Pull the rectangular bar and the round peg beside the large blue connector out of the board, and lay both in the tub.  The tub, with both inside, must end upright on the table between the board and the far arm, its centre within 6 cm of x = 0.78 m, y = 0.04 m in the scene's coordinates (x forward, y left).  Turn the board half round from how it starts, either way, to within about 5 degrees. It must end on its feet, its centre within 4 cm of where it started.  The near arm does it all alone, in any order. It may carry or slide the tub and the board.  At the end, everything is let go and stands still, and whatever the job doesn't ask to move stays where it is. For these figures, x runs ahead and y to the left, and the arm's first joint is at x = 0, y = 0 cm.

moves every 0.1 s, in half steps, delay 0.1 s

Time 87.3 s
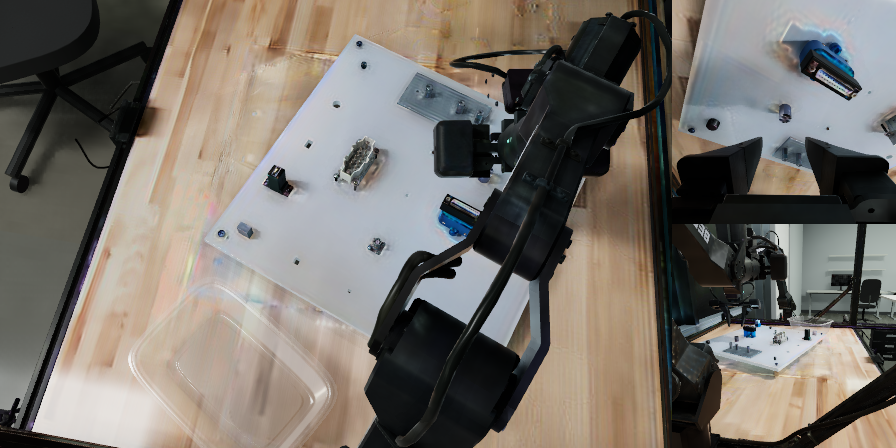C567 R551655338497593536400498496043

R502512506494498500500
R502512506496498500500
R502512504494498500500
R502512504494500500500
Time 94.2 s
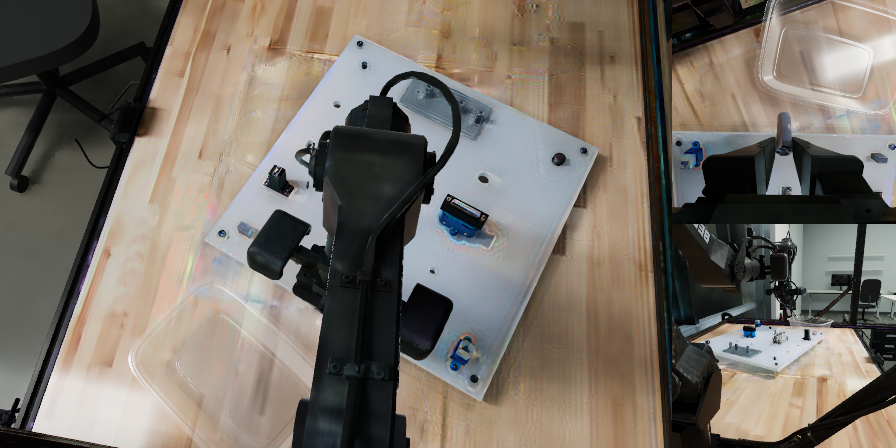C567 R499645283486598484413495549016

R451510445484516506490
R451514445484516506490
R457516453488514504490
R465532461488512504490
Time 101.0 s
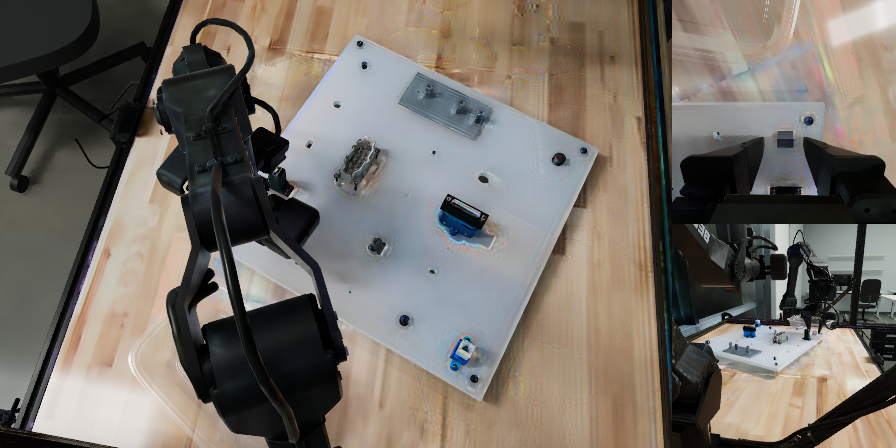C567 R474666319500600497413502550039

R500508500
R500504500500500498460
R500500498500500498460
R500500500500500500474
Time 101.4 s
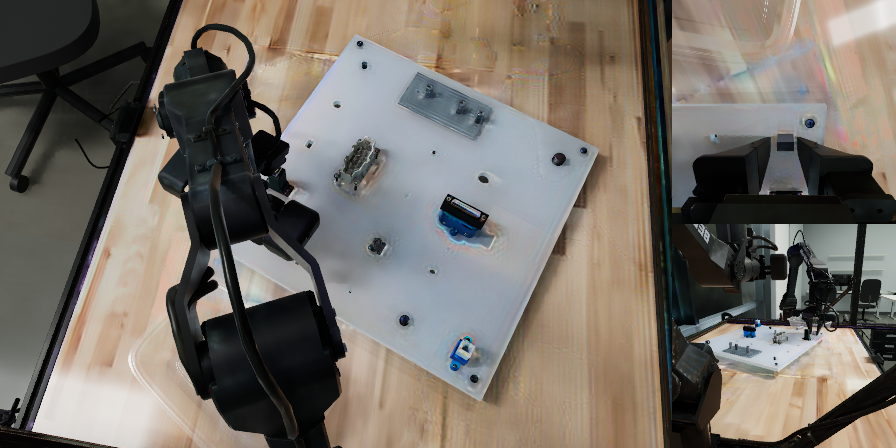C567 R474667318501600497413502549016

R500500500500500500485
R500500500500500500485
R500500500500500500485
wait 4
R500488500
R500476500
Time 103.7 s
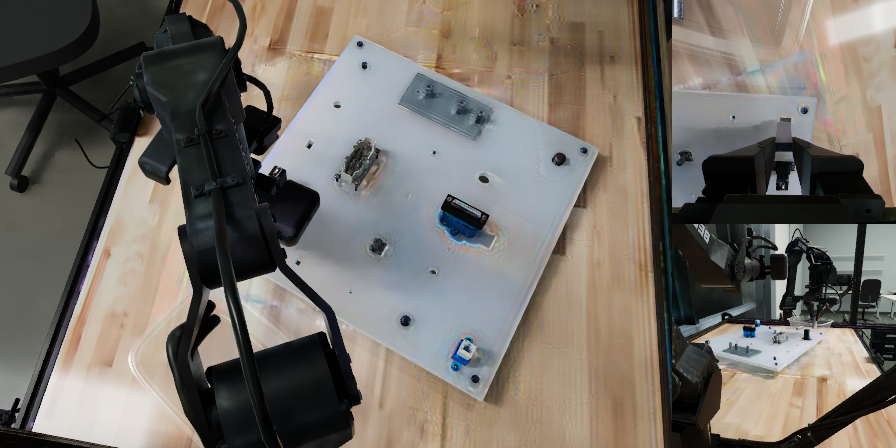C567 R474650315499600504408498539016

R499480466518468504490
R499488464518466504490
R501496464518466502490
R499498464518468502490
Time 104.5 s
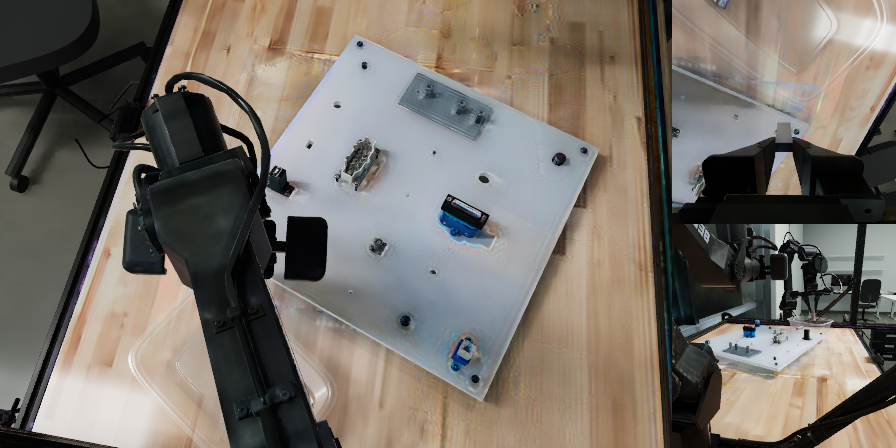C567 R474647301487596526401489491016

R499500464518468504490
R499500462518466504490
R499502462518466502490
R499504464518466502490
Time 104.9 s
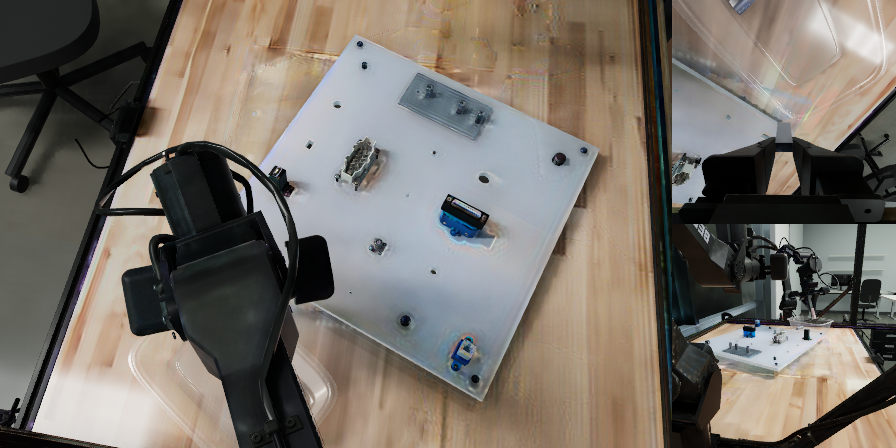C567 R474647293477591534406488468016

R499506464520466504490
R497510462520466504490
R497514462518468502490
R499516464518468502490
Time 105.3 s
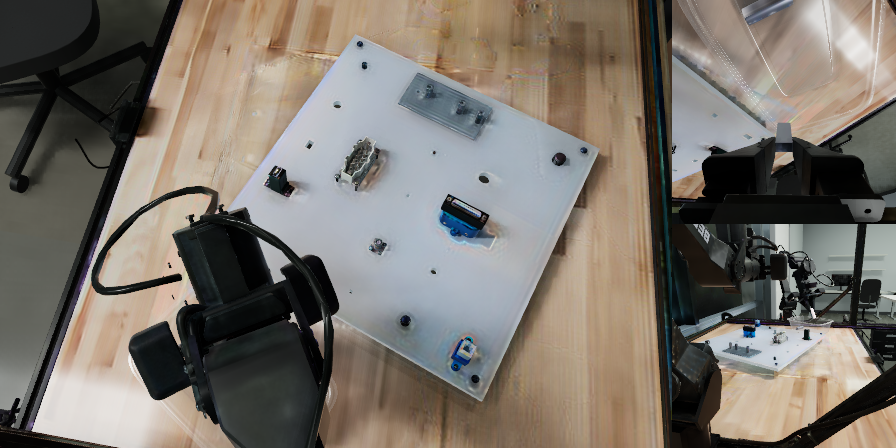C567 R474649285465585539418492443016

R499528464518468504490
R499540466518468504490
R498554476514476502490
R498562484510482502490
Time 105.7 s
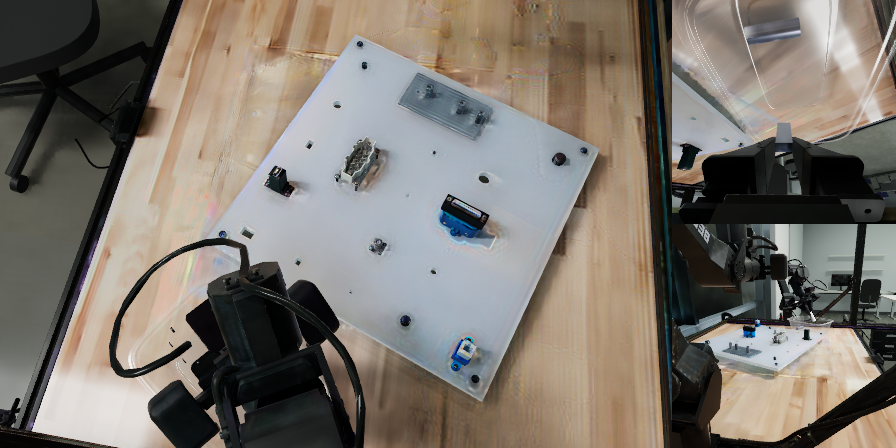C567 R474656279456580540430497429016

R498564490506488500490
R500558492504492500490
R500534496
R500512498502498502519
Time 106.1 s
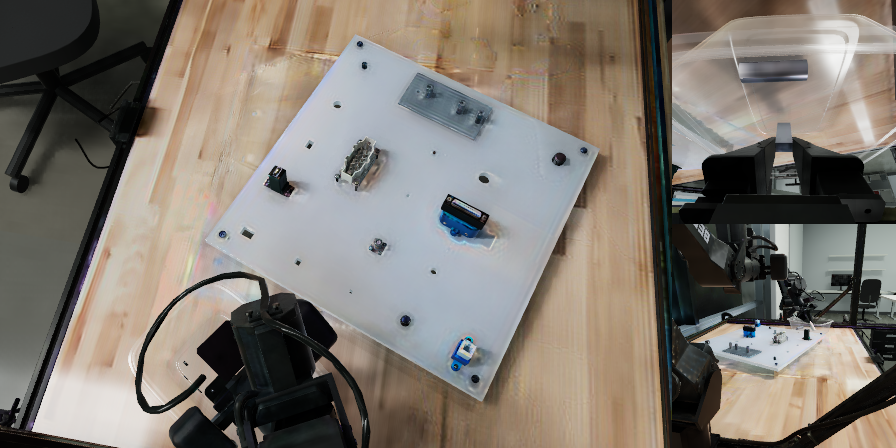C567 R474667278453579540434498425016

R498500500500498502519
R500500500500500500516
hold
hold
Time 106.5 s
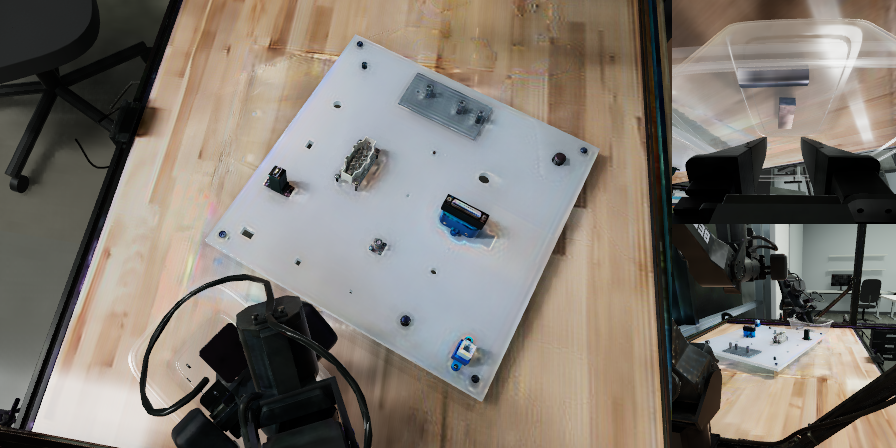C567 R473667278452578540435499424034

hold
hold
R500476500
R500452500
R500444500
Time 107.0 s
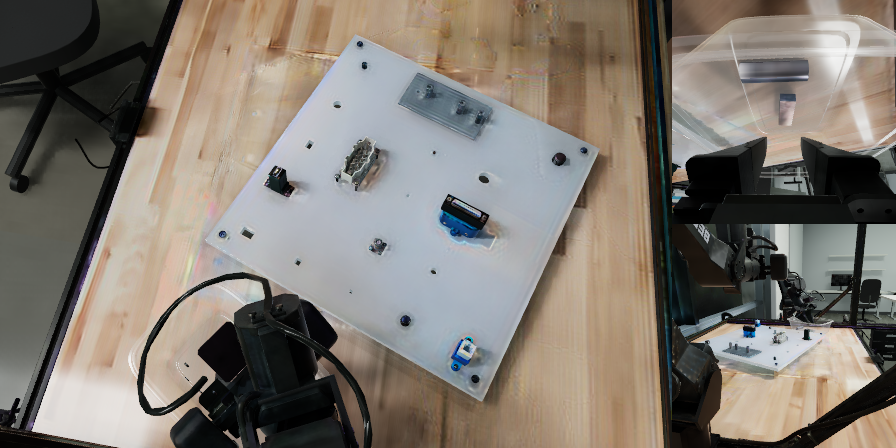C567 R473661278452578540434499424034

R500450500
R500472500
R500490502
hold
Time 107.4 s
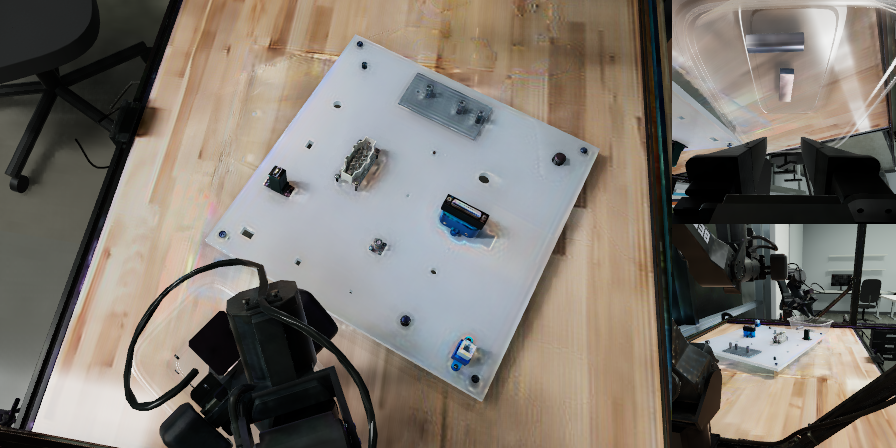C567 R473656278452578540434499424034

hold
R524502500496500508500
R548502505494500514500
R534500505498498512500
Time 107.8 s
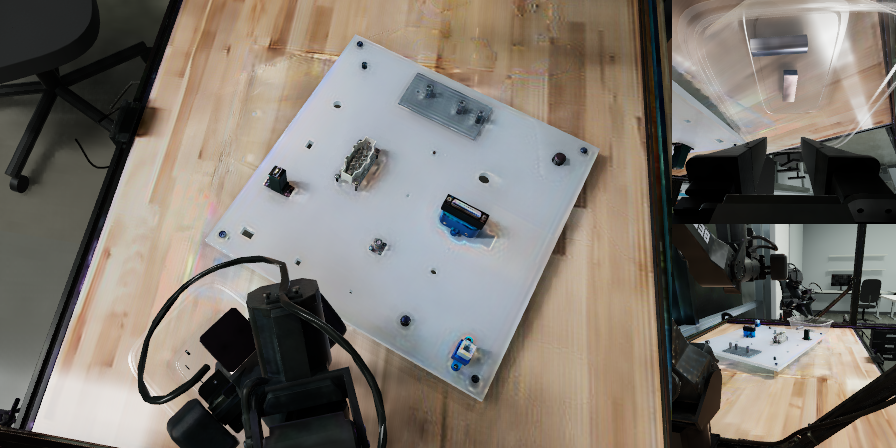C567 R478656278449576540434495425034

R528498504498498510500
R534500505496502510500
R536498505498500512500
R526500502498498510500
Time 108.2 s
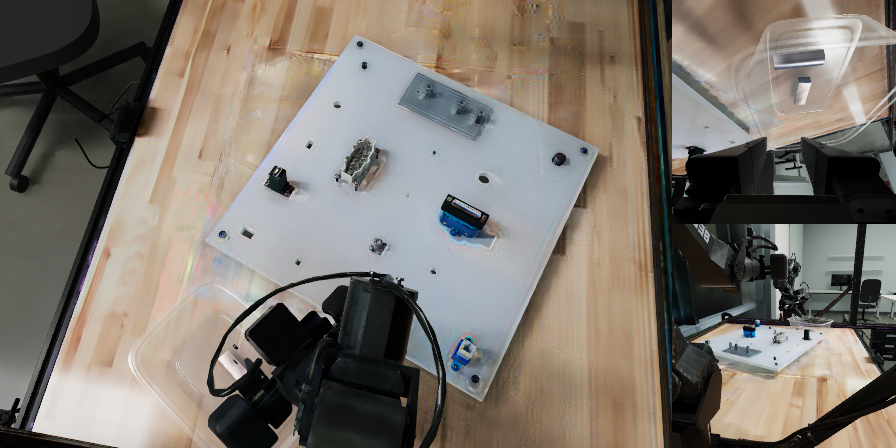C567 R484656279443573538435488425034

R518498502500500506500
R514498502500500504500
R514500504498500504500
R514500502498500504500
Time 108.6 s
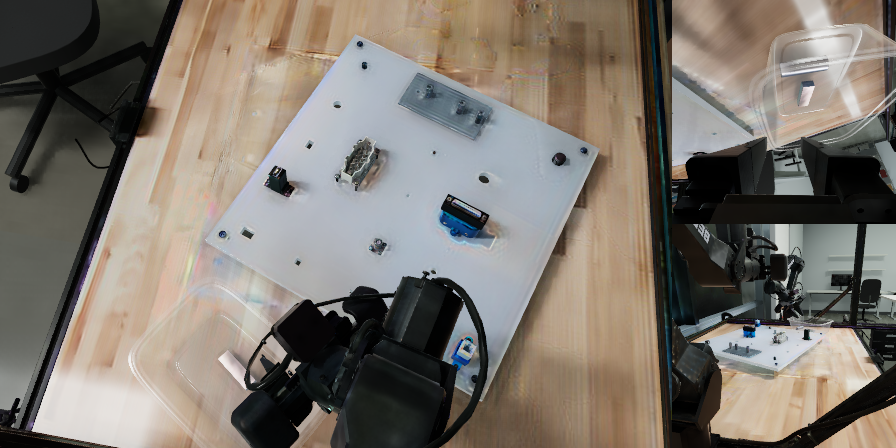C567 R487656279440571536435483426034

R512500502500500504500
R510500502
R512500502500500504500
R510498502
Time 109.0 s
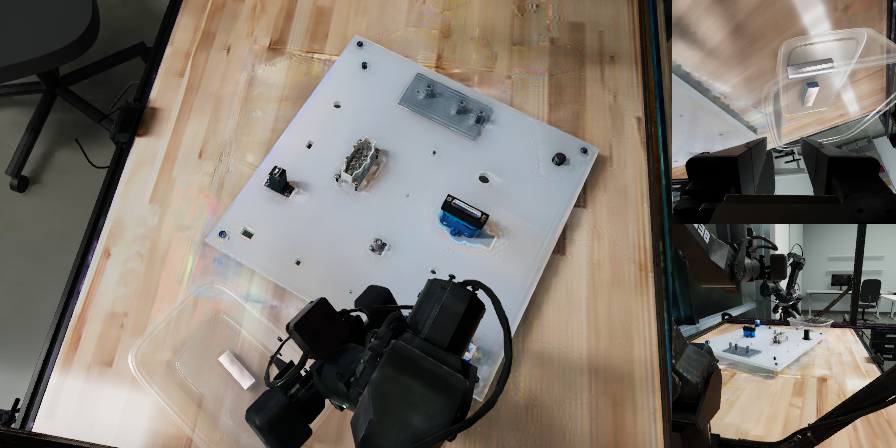C567 R490656280438569536436481426034

R506498502
hold
hold
hold
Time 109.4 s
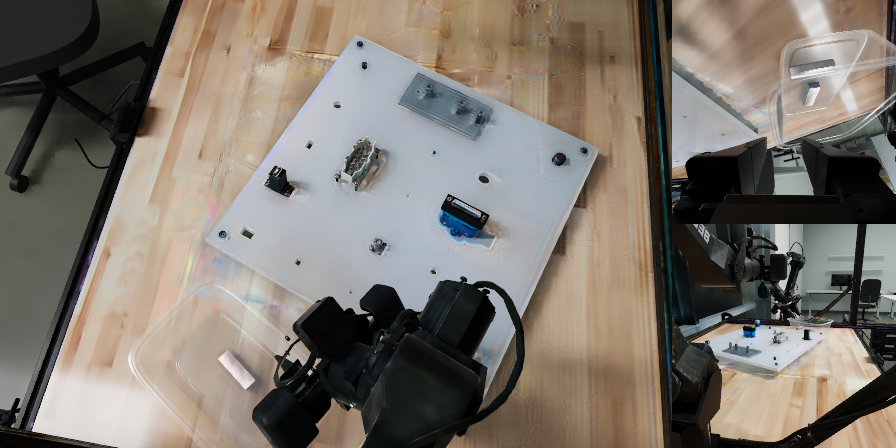C567 R490656280437569536436481426034

R500514500
R500526500
R500530500
R500522500
R500516500
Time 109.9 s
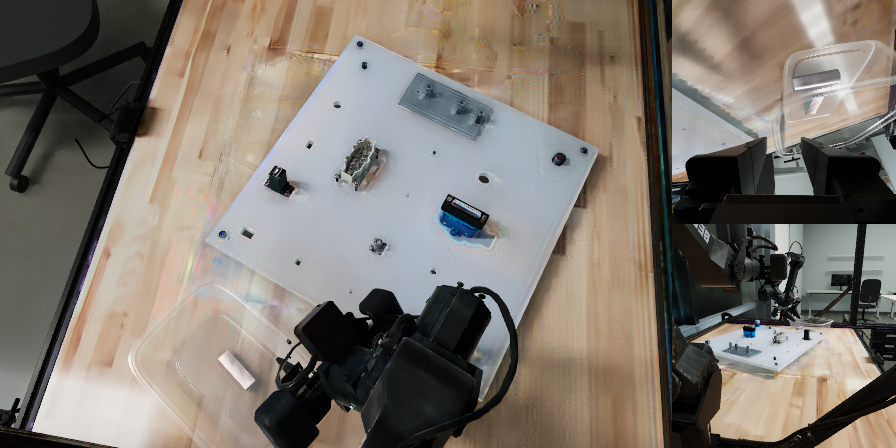C567 R490661280437569536436481426034

R500514500
R500514500
R500512500
R500512500
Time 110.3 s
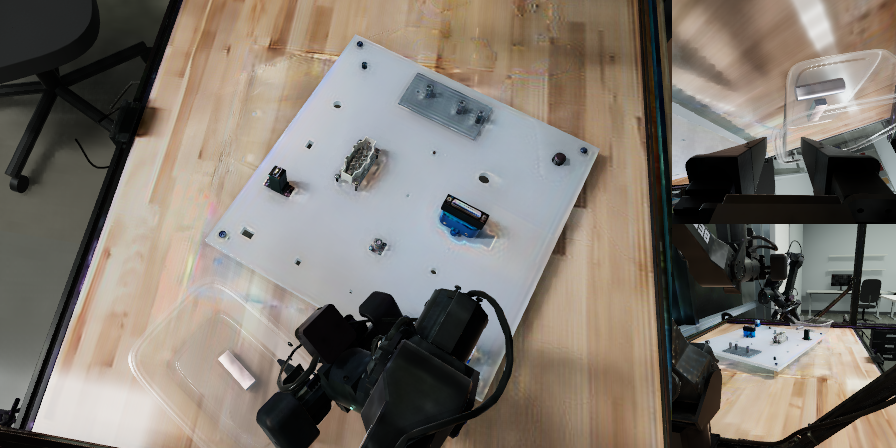C567 R490663280437569536436481426034

R500512500
R500510500
R500506500498500502466
R500502498498500502466
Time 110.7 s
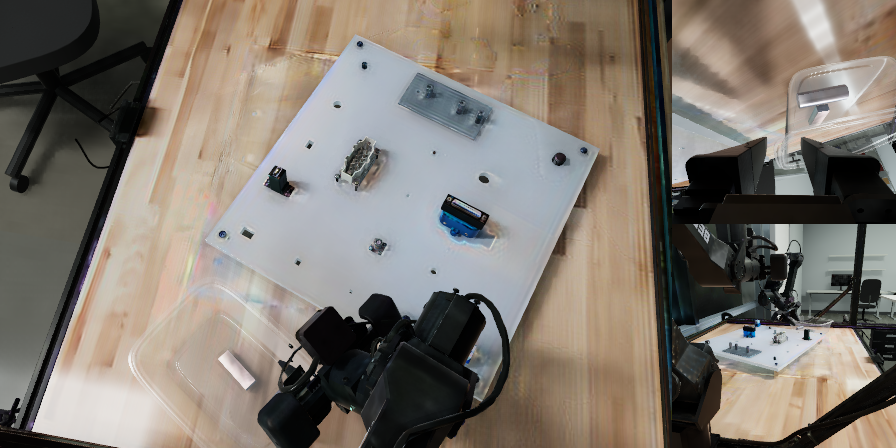C567 R490665280437569536436480426021

R500500500500500500479
R500500500502500500490
R500500500500500500490
R500500500500500500490
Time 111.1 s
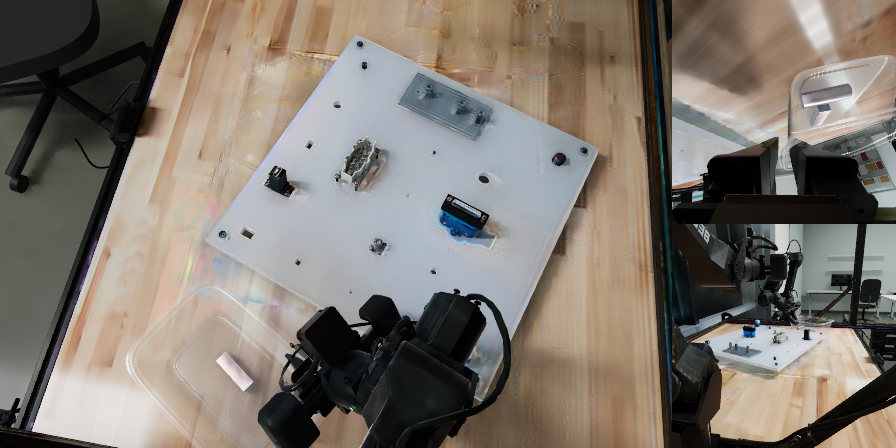C567 R490665280437568536436479426010

hold
hold
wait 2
R500484500494504506490
R500468502486508512490
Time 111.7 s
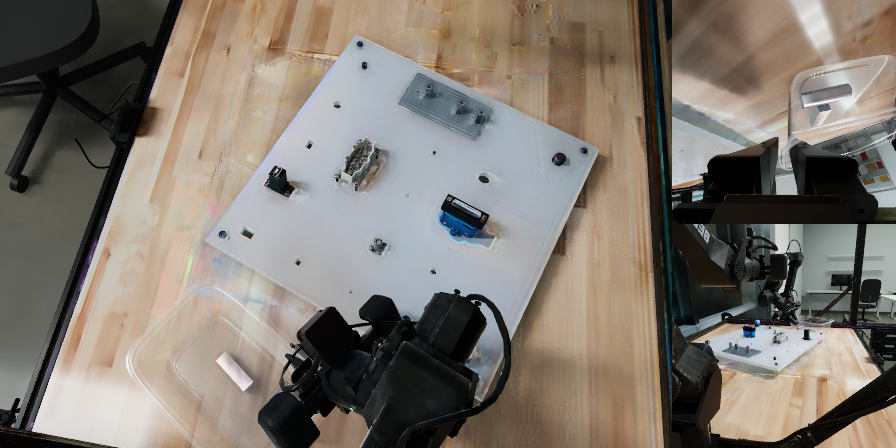C567 R490664280436568536436479426010

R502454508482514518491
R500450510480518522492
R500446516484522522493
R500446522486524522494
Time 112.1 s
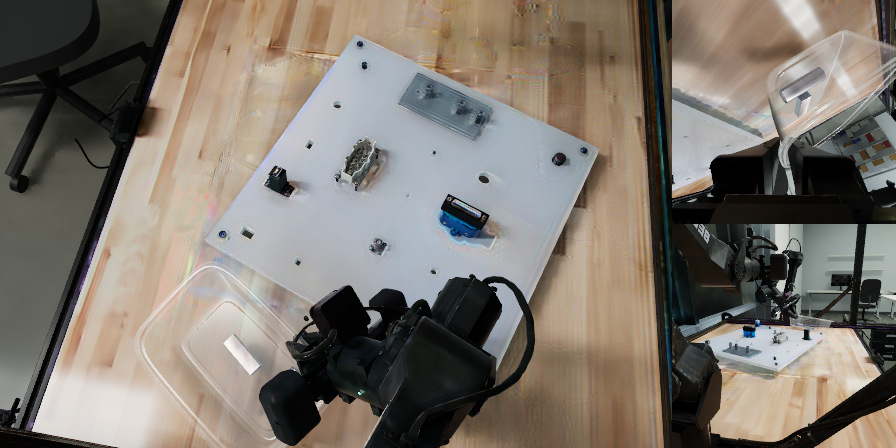C567 R490655282431564535432460438006

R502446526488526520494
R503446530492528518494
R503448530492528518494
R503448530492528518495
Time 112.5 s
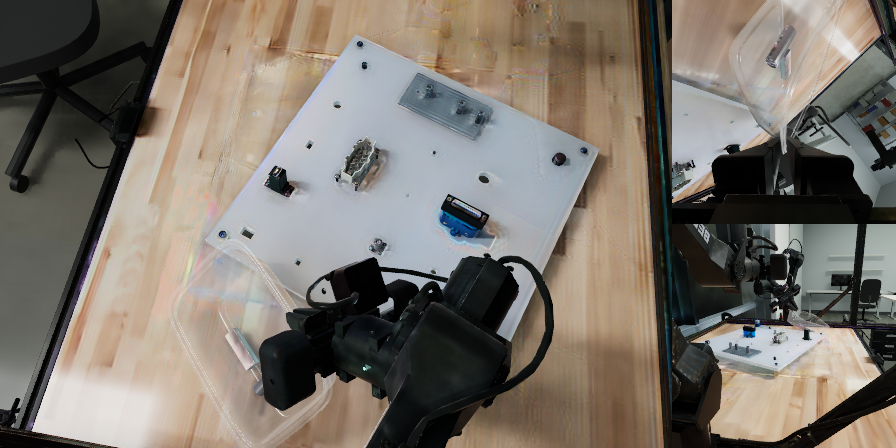C567 R491644288431558544427448455000

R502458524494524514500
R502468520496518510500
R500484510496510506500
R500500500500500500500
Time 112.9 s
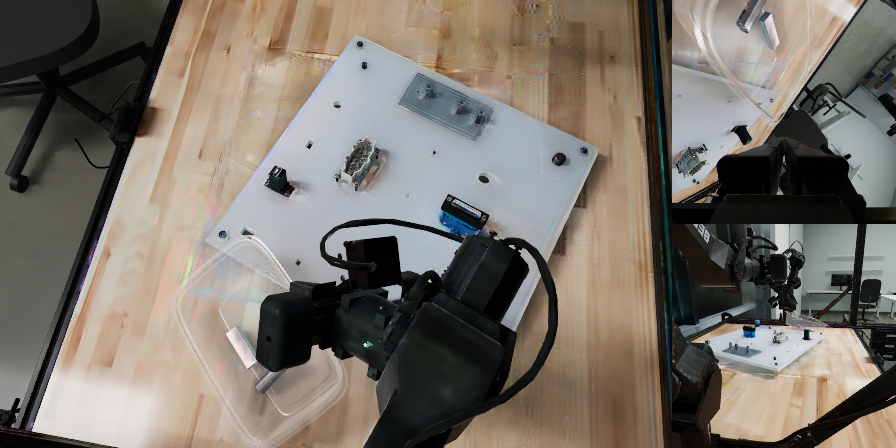C567 R491638292433555551426441468000

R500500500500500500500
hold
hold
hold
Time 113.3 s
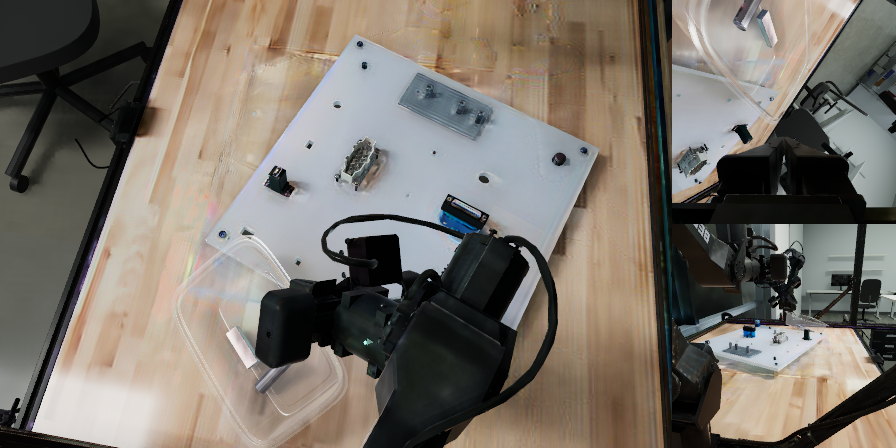C567 R491638292433555550427440468000

hold
R502502496504498492514
R504506492508498486507
R506510488512496476506
R508512486514496472500
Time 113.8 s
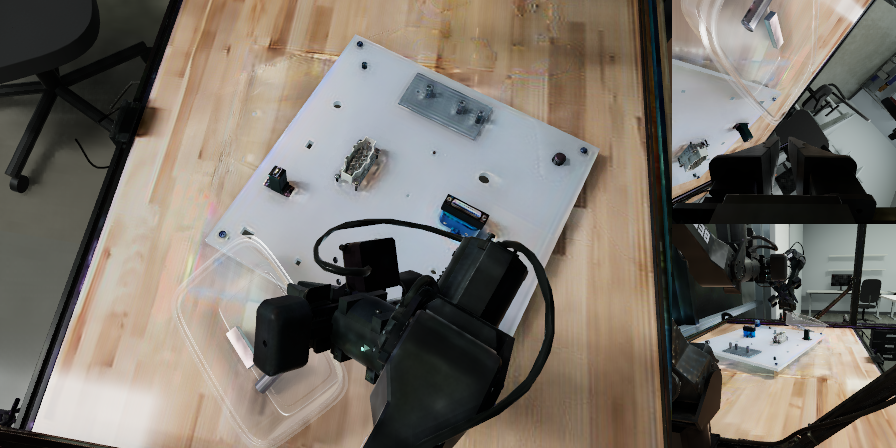C567 R492639290439559553421452462007

R508512484517494468508
R508514482517494468507
R510514484517494468509
R510512484517494468506
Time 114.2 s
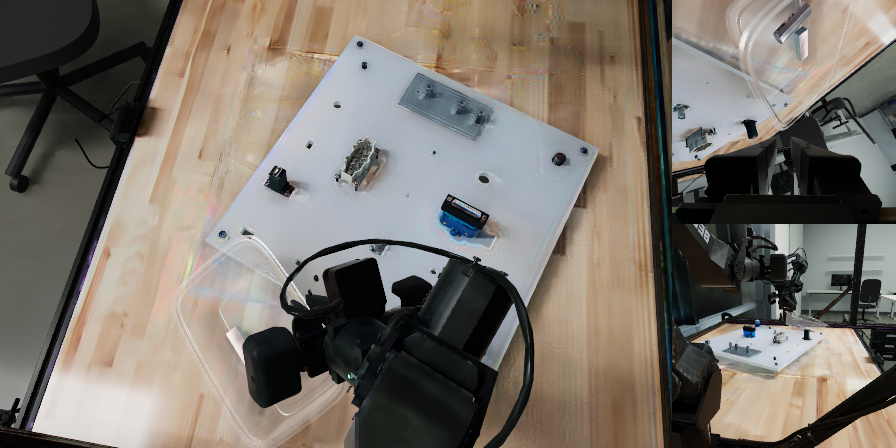C567 R494641287448564557415472455016

R508512484517494468509
R508512484517496468506
R508512486515496470509
R508510488512496474506
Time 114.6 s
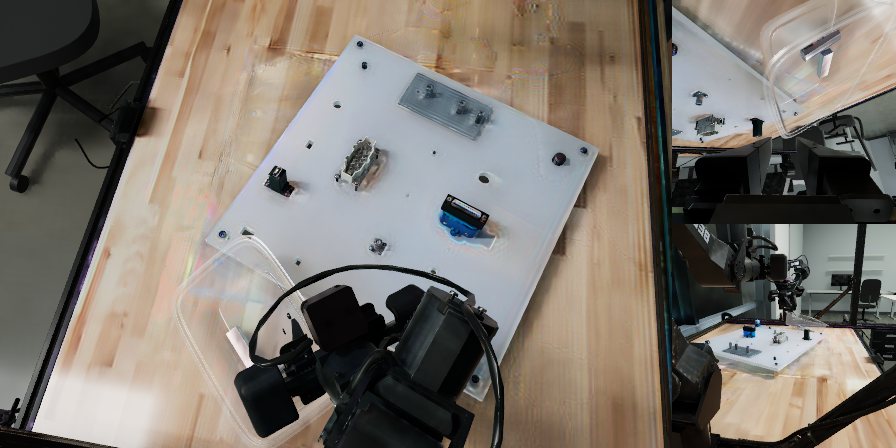C567 R495643284460567563414496450026

R506508490510496480500
R506508490510496482505
R506506490510496482500
R504506492506498484500
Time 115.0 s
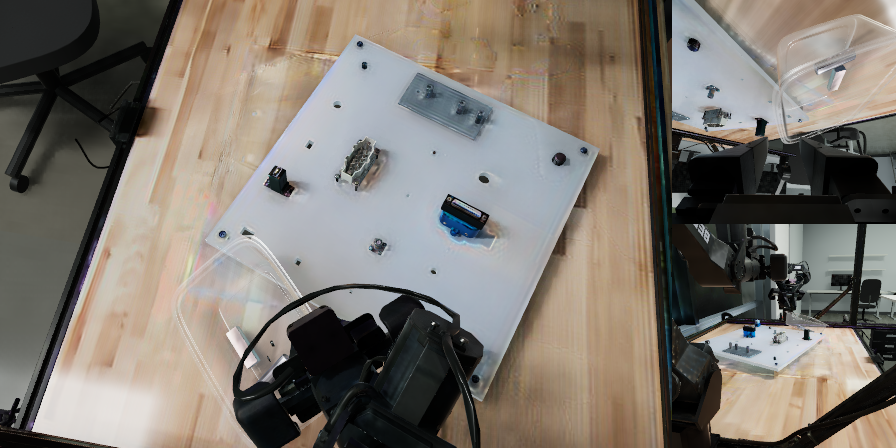C567 R497645283468567567416513447034

R502506494506498488500
R502506494504500490500
R502504496502500494500
hold
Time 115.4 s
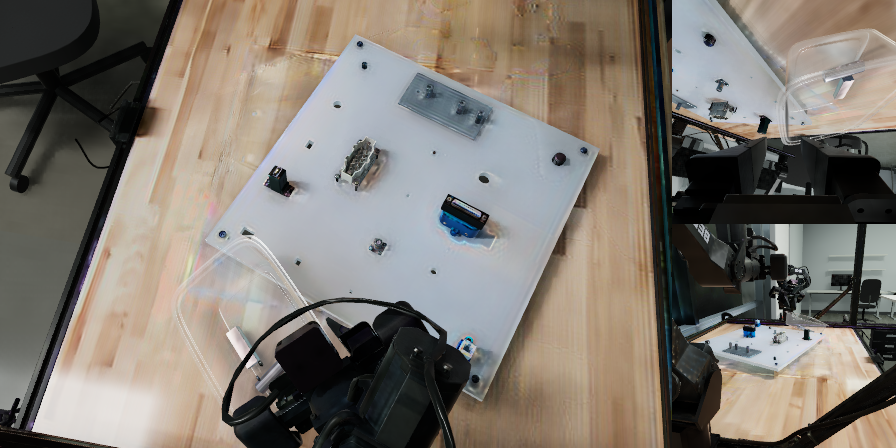C567 R497645282473566570418522447034

hold
hold
hold
R502514504
R504526506498498498500
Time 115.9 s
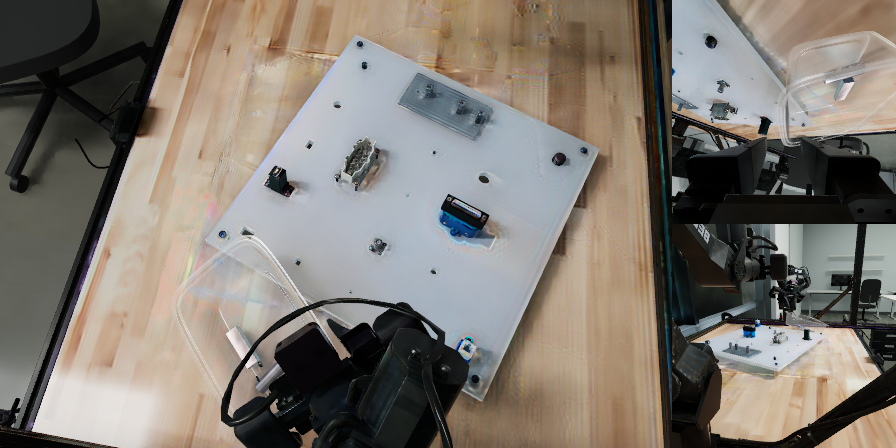C567 R497646282473566570418521447034

R504528506
R502516502
R502514502
R504514502498500498500
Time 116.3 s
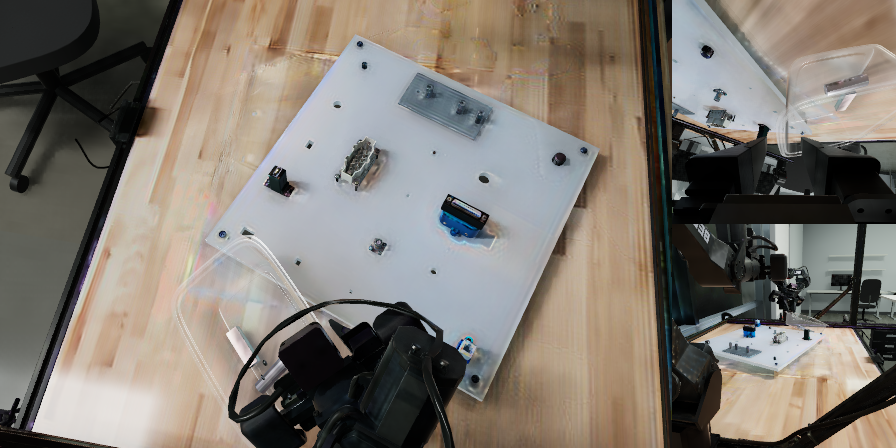C567 R498650282472567569419522446034

R502514504
R502512502
R502512502
R502512502
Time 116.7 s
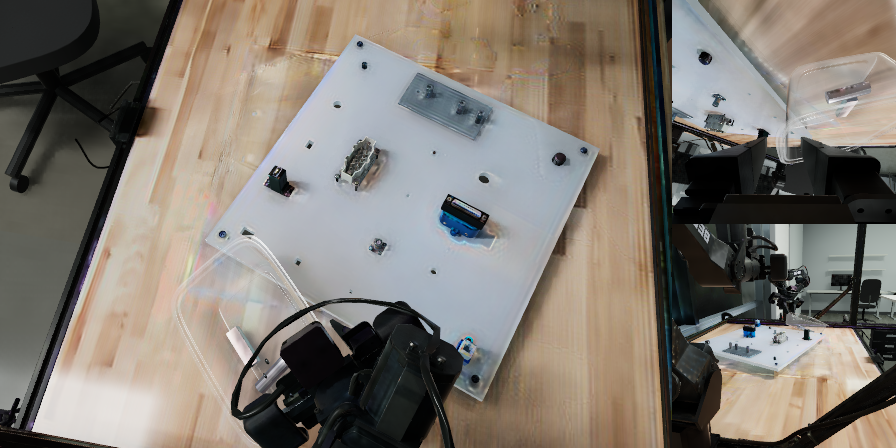C567 R498653283473568568419522446034

R502510504498500500500
R502506502498500500466
R500502500498500500466
R500500500500500500479
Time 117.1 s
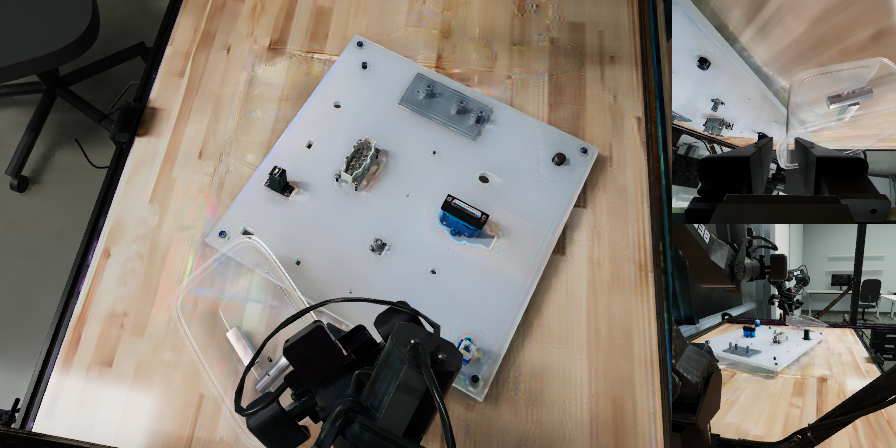C567 R498654284473568568419522446011

R500500500500500500490
R500502500500500500490
R500500500500500500490
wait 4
R500496498494500510490
R498492498490498520490
R496484498485498530490
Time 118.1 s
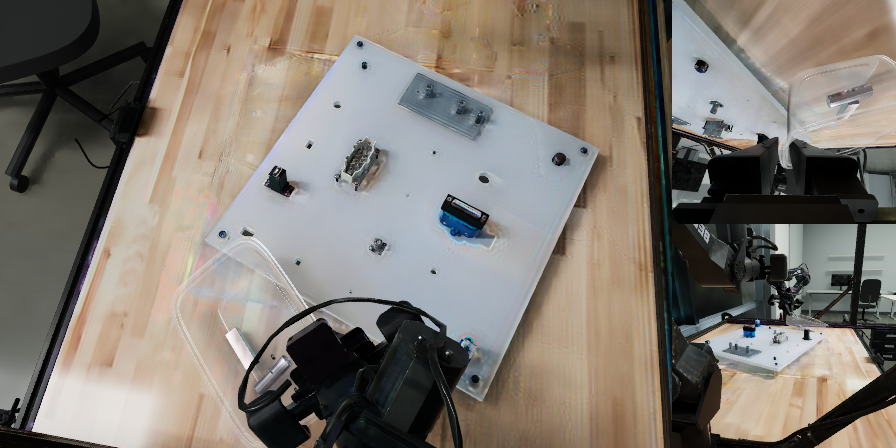C567 R499654283468569565418514445010

R496482500485498534491
R498480500483500536491
R498480502483500534492
R498478504483504534493
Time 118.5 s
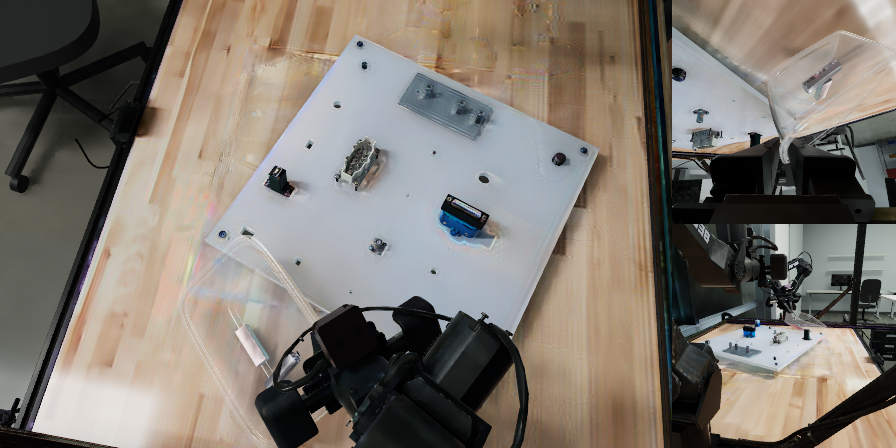C567 R498650283451567556418487444007

R498478506483506534494
R500474514485512534494
R502472520487518532494
R504470528488524528494
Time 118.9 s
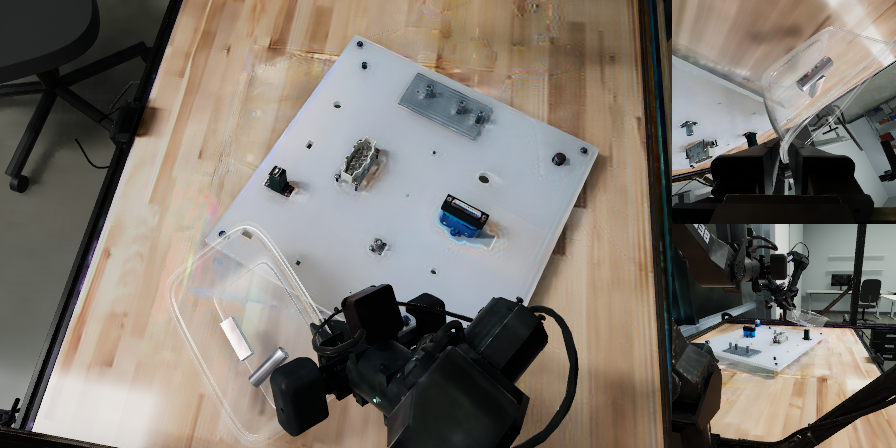C567 R497646285441560553420462454007

R505470532488528524494
R505470534488528522494
R503468534488530522494
R504474528492524518494
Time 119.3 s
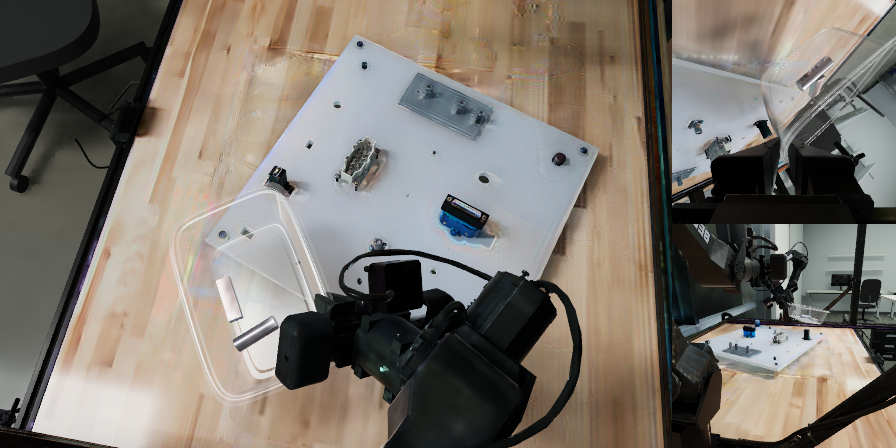C567 R498640292443557560420446474007

R504480522494518514494
R502488510498508506494
R500494504
hold
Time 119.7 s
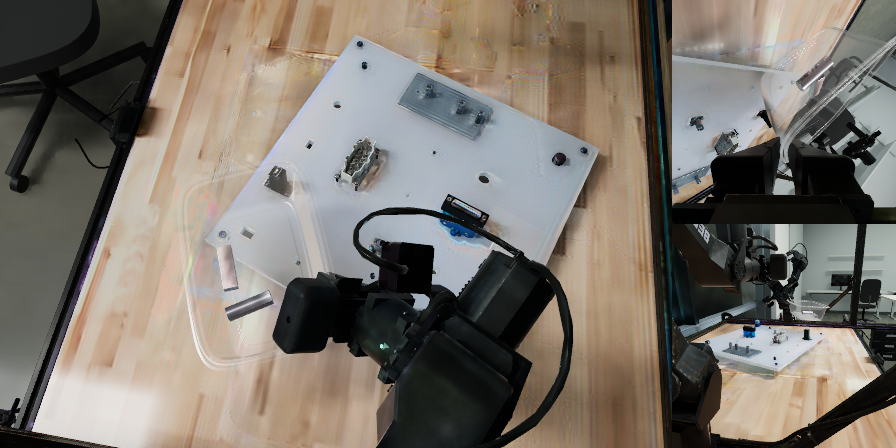C567 R499638294445555562421441483007

hold
hold
hold
R501496532502512500494
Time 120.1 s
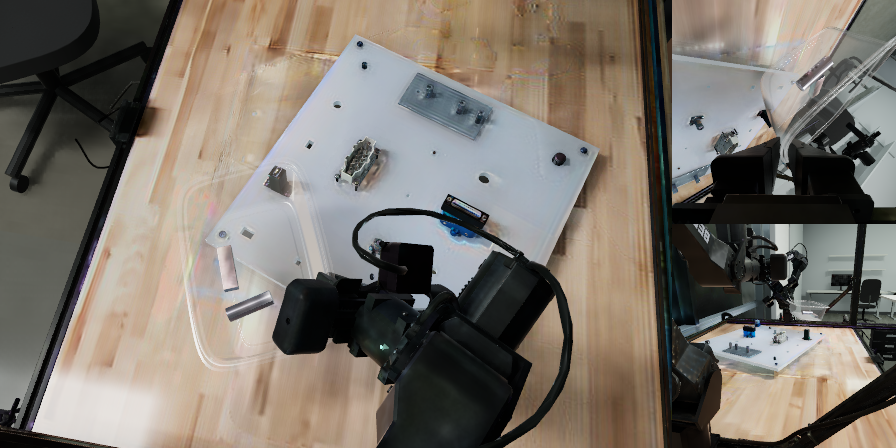C567 R499638294445555562421441482007

R501494562504522500494
R501494548504518502494
R501494548504516502494
R501494560504520500494
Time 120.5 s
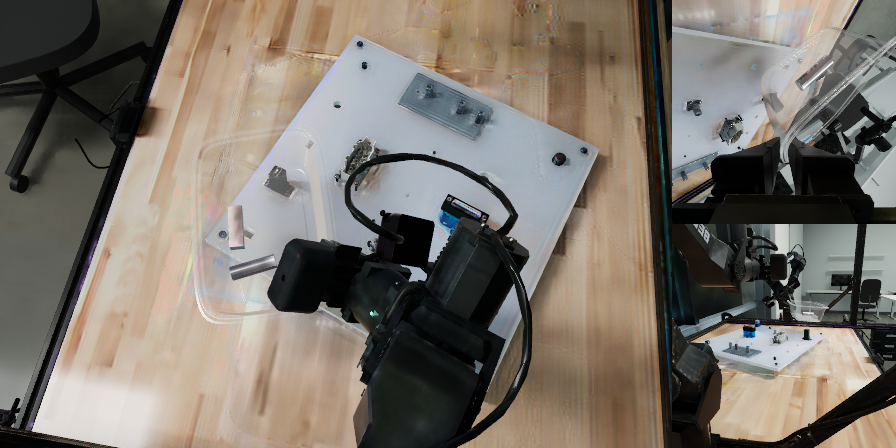C567 R499638304452554569420441490007

R503490576506526502494
R503496548504518502494
R501498546504516500494
R501494562506520500494
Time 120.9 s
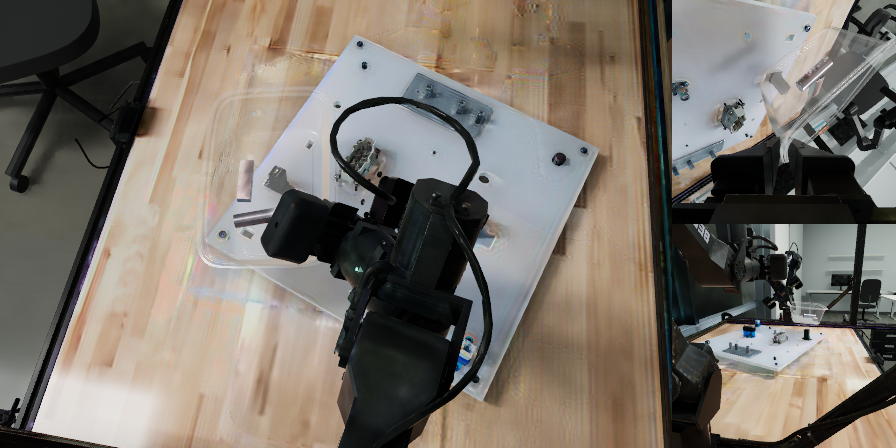C567 R499637315462552576419441500007

R503492576506526502494
R505492548506518500494
R503492548504518500494
R503494562504522502494
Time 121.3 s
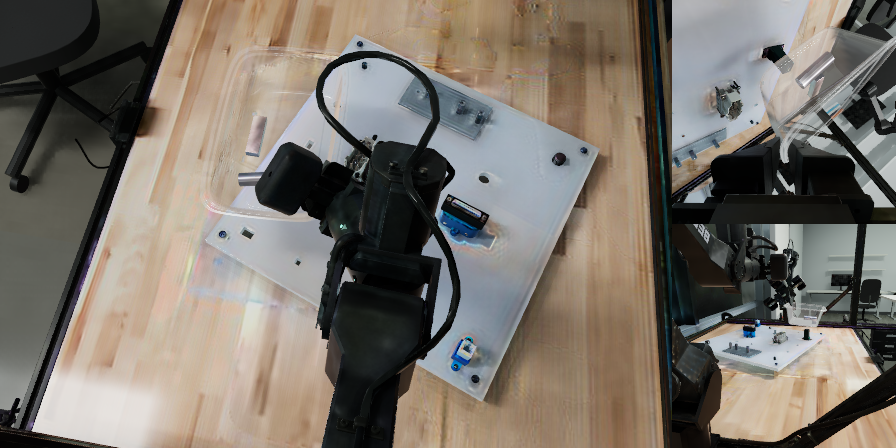C567 R500637327473550582419442510007

R503490576508526502494
R503492548506516500494
R501492548504516500494
R503494562504520502494
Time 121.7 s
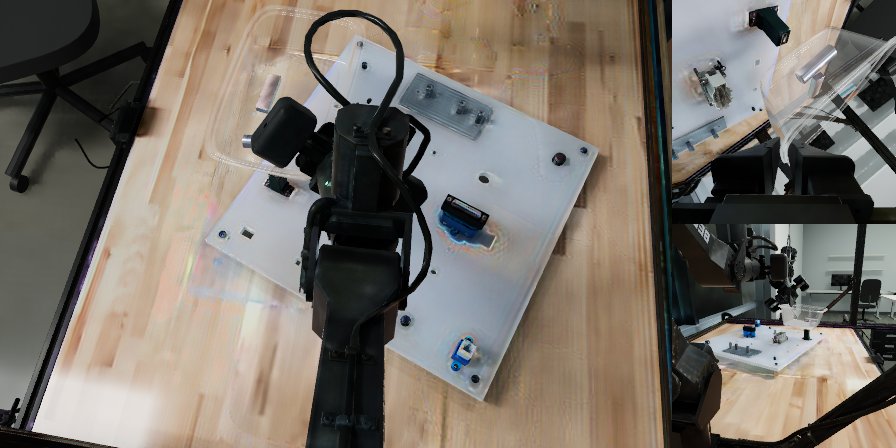C567 R500636339485548586421441519007

R505492576508526500494
R505492550506518500494
R503498550506512500494
R505500562506512498494
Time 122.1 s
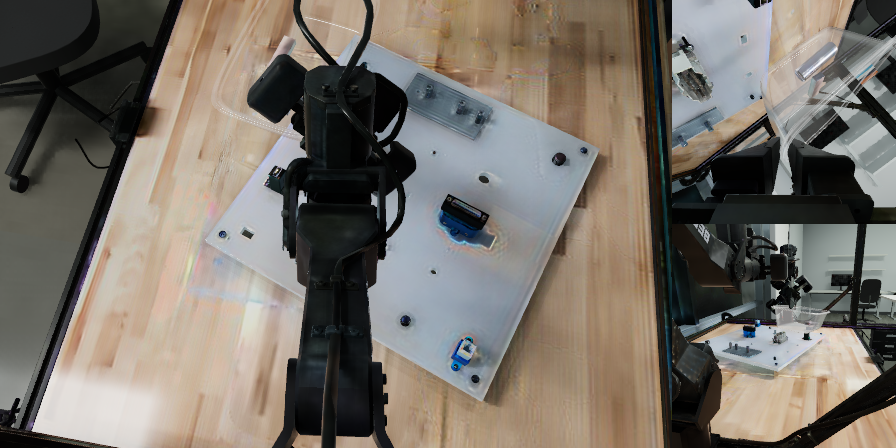C567 R501637351496545589424441527007

R505500576506514498494
R505496552504512498494
R503502550504508498494
R507506562506508496494
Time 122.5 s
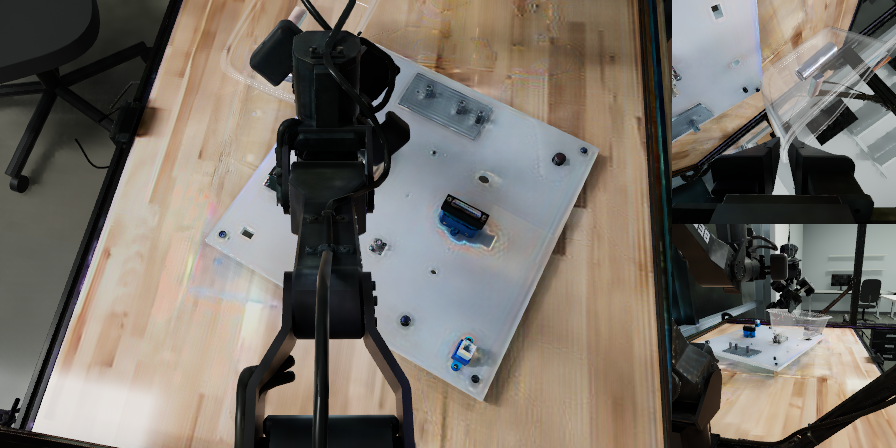C567 R501638363504543590425441531007

R507508574506508496494
R505502550504506496494
R505502550504506496494
R507504562506508496494
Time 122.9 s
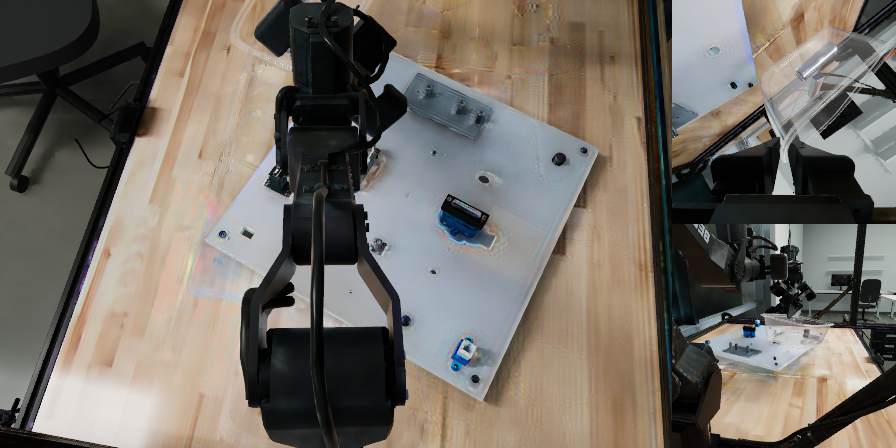C567 R503640376510540591425443533007

R507506574508510496494
R503504550504506496494
R505504550504506496494
R507506562504508496494
